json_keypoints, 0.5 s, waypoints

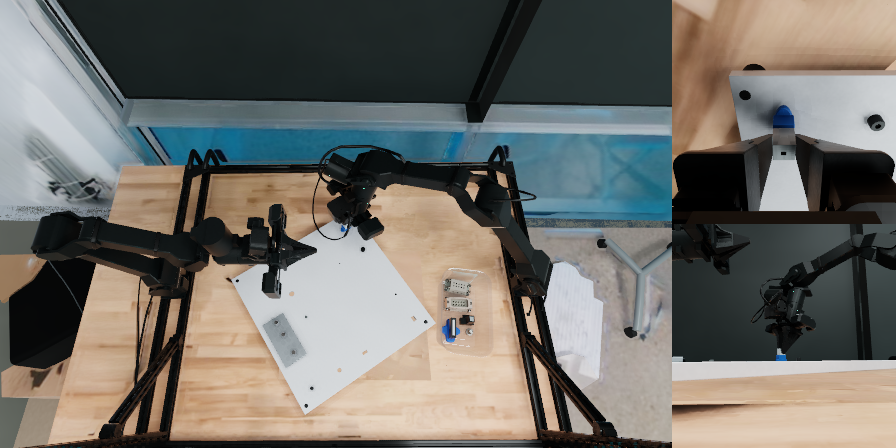R 463 -160 62, 26 17 -95, -55 84 0, 16. Camera 478 300 1028, 2 -43 -90, -100 -1 -1
{"arm": {"points": [432.2, -179.9, 176.0, 473.1, -175.1, 61.8, 453.3, -144.6, 61.8]}}

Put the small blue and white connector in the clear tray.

{"arm": {"points": [412.0, -160.0, 226.0, 449.2, -149.2, 111.8, 437.0, -130.8, 111.7]}}
